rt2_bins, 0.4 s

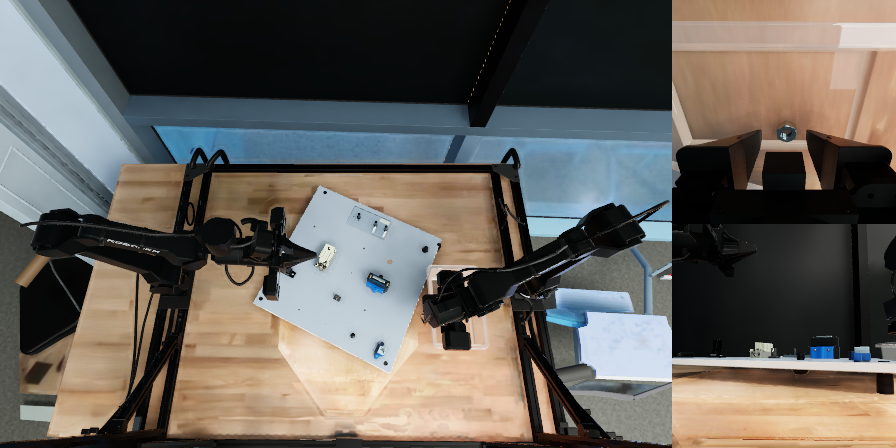R 217 76 21, 15 -1 -99, 0 100 -1, 42. Camera 473 305 1056, 2 -42 -91, -100 -2 -1

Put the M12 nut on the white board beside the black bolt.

0 129 128 125 128 128 128 255
